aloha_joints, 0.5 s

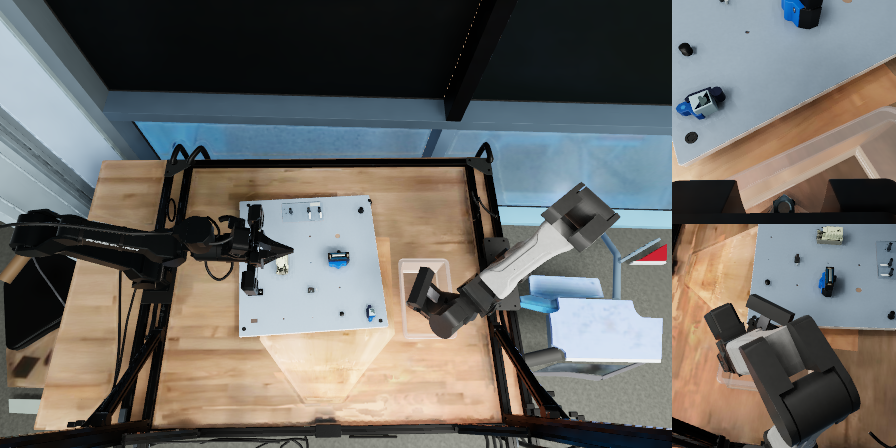R joints 37 81 25 -8 38 52, 237 80 16, 64 -30 -71, -41 -91 2, 16. Camera 458 304 1078, -1 -39 -92, -100 0 1
[0.645, 1.420, 0.433, -0.147, 0.669, 0.904, 0.22]

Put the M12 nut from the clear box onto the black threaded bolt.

[0.664, 1.320, 0.470, -0.304, 0.678, 0.928, 0.00]
